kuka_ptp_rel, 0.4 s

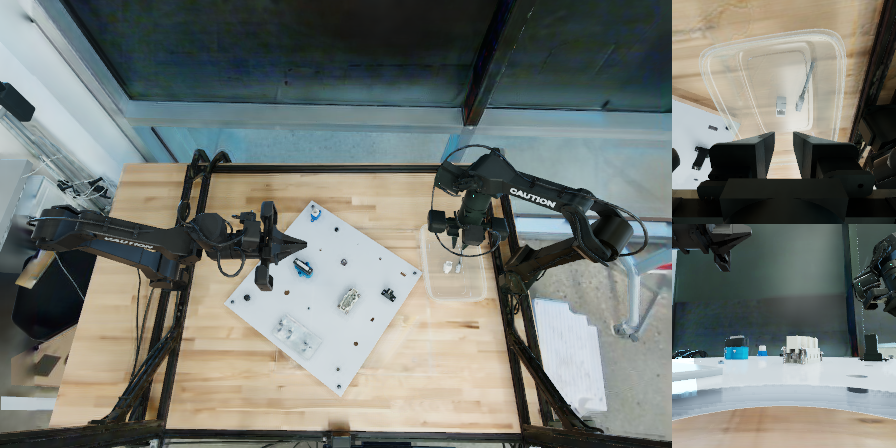R joints -42 78 55 -79 -18 -127, 159 -73 111, 5 37 -93, -99 12 -1, 19. Camera 454 298 1027, 2 -42 -91, -100 -2 -2

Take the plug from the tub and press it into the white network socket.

PTP_REL {A1 -4.99, A2 -1.53, A3 -8.95, A4 6.56, A5 0.24, A6 -0.66}
GRIP(19.1)
